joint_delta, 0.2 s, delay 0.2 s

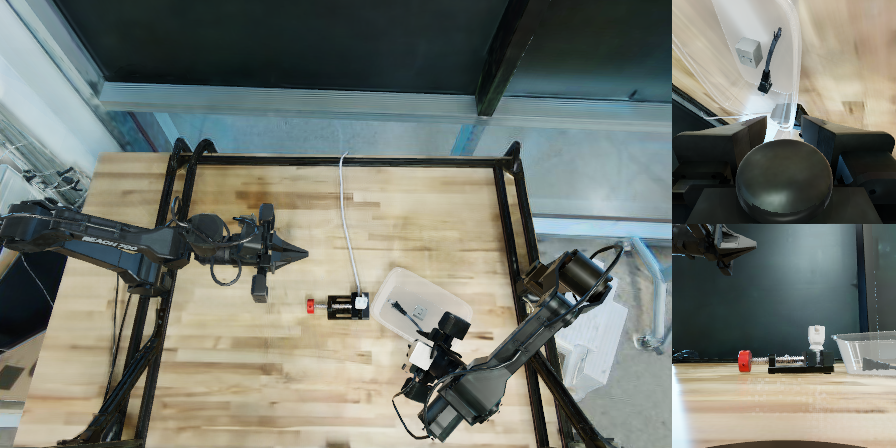R joints 45 111 78 -69 42 73, 300 140 96, 37 -57 -73, 47 79 -38, 32. Camera 472 295 1025, 1 -42 -91, -100 -2 0

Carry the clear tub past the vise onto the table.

R535528513476538530504
